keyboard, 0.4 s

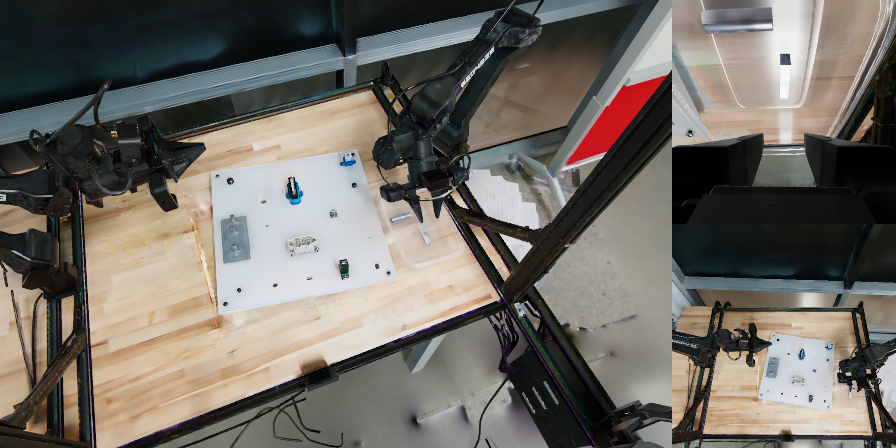R 203 769 511, 21 78 -59, 95 -2 31, 33. Camera 856, 0 84 54, 100 0 0

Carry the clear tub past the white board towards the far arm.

> a34 r2 w9 k1 l4
